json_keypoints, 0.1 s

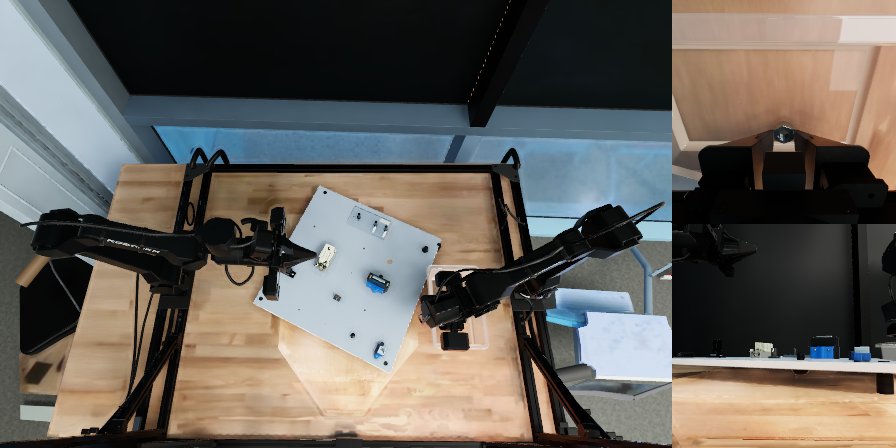R 219 77 17, 14 0 -99, 0 100 0, 19. Camera 473 305 1056, 2 -42 -91, -100 -2 -1
{"arm": {"points": [202.7, 77.0, 135.4, 219.2, 57.5, 16.6, 219.1, 96.1, 16.5]}}

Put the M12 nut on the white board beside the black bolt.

{"arm": {"points": [201.8, 76.9, 147.0, 218.1, 66.7, 28.1, 218.1, 86.7, 28.1]}}
